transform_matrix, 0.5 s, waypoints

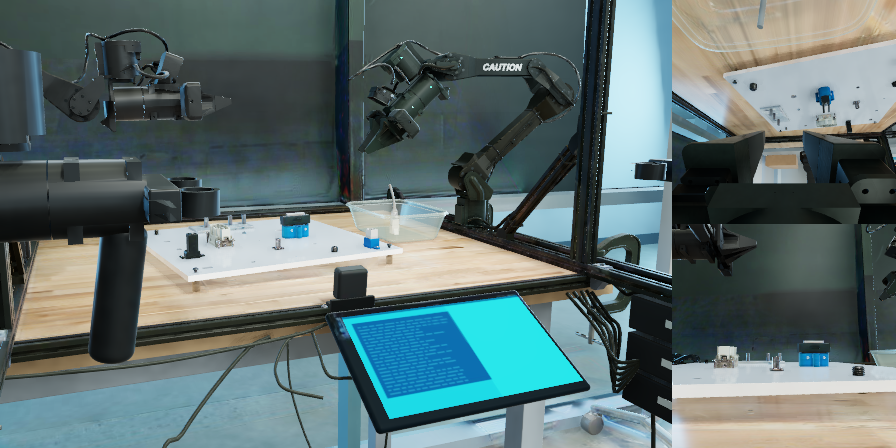R 238 -41 189, 72 -9 -69, 13 99 1, 38. Camera 802 1146 266, -38 -91 -18, -92 38 1
matrix: -0.682 0.129 0.720 0.238 0.096 0.992 -0.087 -0.041 -0.725 0.010 -0.689 0.189; gripper: 0.038

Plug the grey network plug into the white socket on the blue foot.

matrix: -0.886 0.178 0.428 0.163 0.156 0.984 -0.086 -0.048 -0.436 -0.009 -0.900 0.136; gripper: 0.032
